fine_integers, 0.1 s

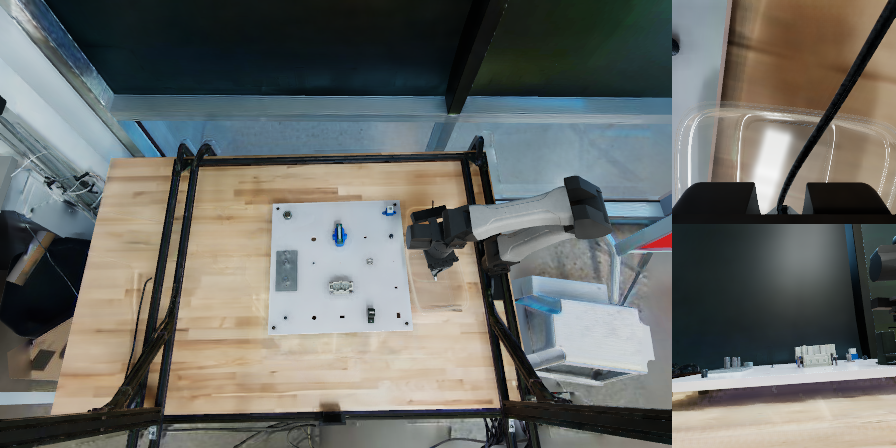R 173 28 49, 3 -6 -100, -97 -23 -1, 6. Camera 439 317 1078, 0 -39 -92, -100 2 -1
17322,2830,4918,24415,-19333,882,563

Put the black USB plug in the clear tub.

17419,2816,3702,23883,-20107,422,0
